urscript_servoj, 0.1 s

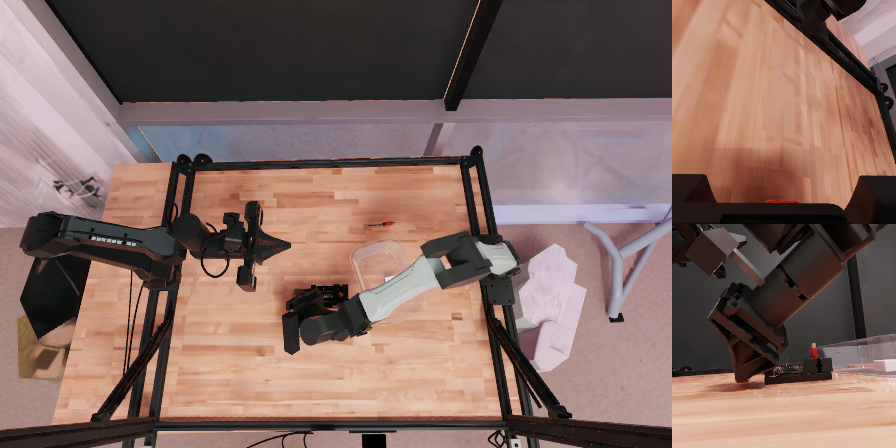R joints 21 133 88 2 41 -17, 536 76 28, 75 -41 -51, 2 -76 65, 39. Camera 447 323 1062, -1 -41 -91, -100 1 1
servoj([0.3674, 2.3204, 1.5275, 0.0435, 0.7152, -0.3030])
rq_move(119)

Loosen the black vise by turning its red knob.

servoj([0.3679, 2.3229, 1.5313, 0.0404, 0.7180, -0.3015])
rq_move(116)
